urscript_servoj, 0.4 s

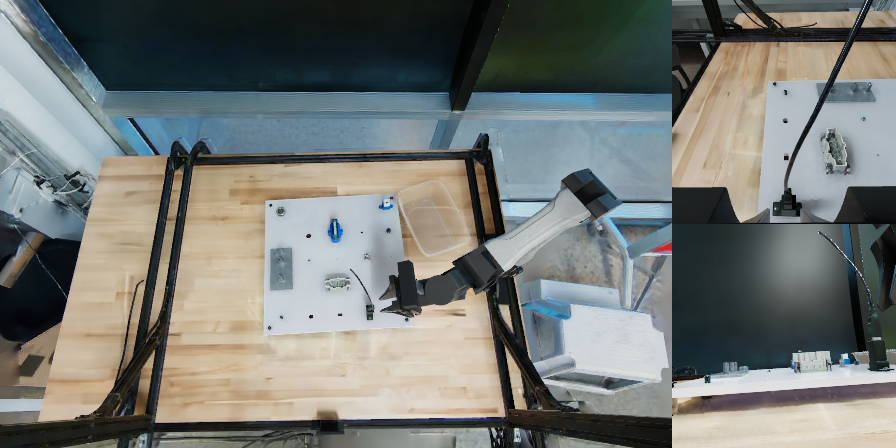R joints 29 69 37 0 23 15, 325 118 125, 87 4 -49, 3 -100 -2, 26. Camera 432 317 1076, 0 -40 -92, -100 2 -1
servoj([0.5095, 1.2045, 0.6484, -0.0070, 0.3992, 0.2652])
rq_move(166)

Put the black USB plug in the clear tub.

servoj([0.5127, 1.2199, 0.6164, -0.0141, 0.4075, 0.2799])
rq_move(167)
